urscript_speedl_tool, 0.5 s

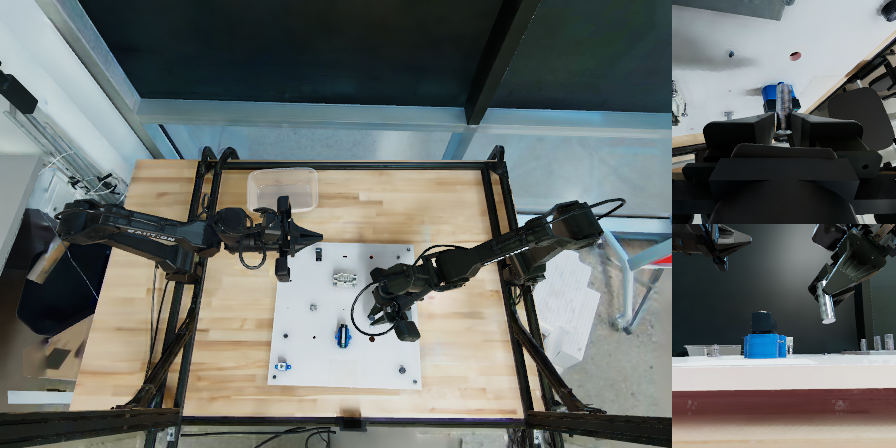R 88 938 179, -63 68 -38, 30 -24 -92, 16. Camera 1046, 0 91 42, 100 0 0

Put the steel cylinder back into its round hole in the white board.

speedl(in_tool([0.030, 0.015, 0.037, -0.02, 0.00, -0.01]), a=5)
rq_move(255)
